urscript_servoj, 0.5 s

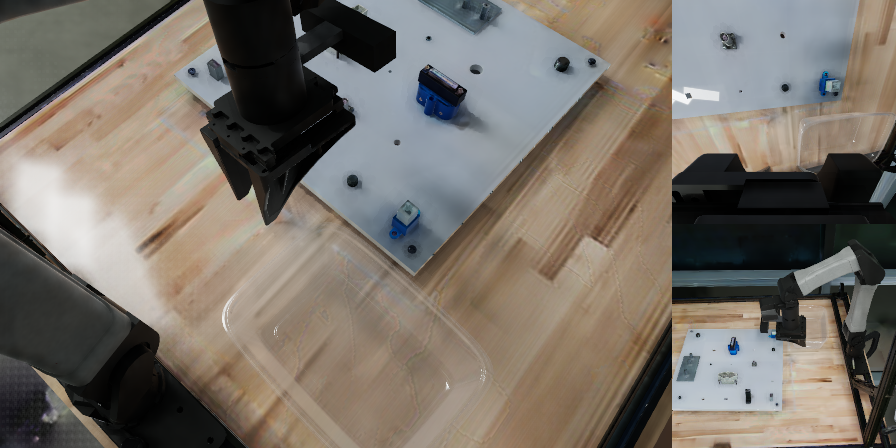R joints 8 87 63 -71 9 14, 193 9 106, -6 -17 -98, -10 -98 18, 40. Camera 58 -207 535, 34 30 -89, 65 -76 0
servoj([0.1345, 1.5204, 1.1006, -1.2318, 0.1611, 0.2467])
rq_move(117)

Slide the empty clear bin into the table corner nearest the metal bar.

servoj([0.0657, 1.4293, 1.0050, -1.1978, 0.2261, 0.1575])
rq_move(118)
